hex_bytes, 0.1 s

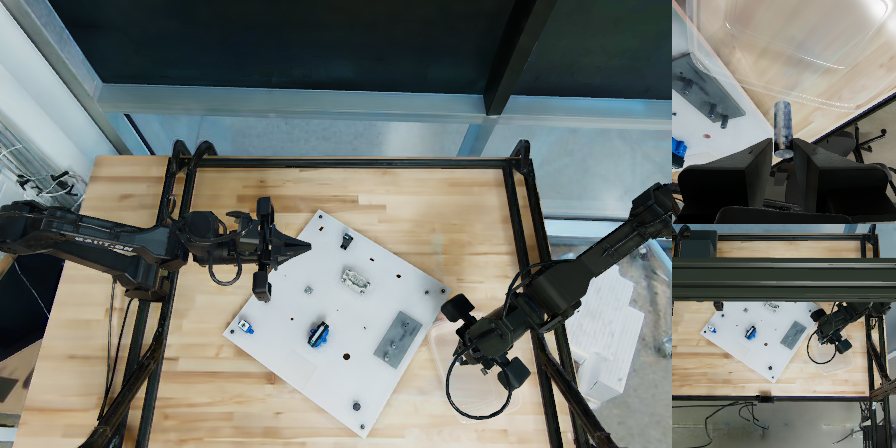R 241 889 134, -40 87 -29, 58 0 -82, 16. Camera 1033, 0 90 43, 100 0 0

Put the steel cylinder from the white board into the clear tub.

8C985C8867DA7FD7B7FFF
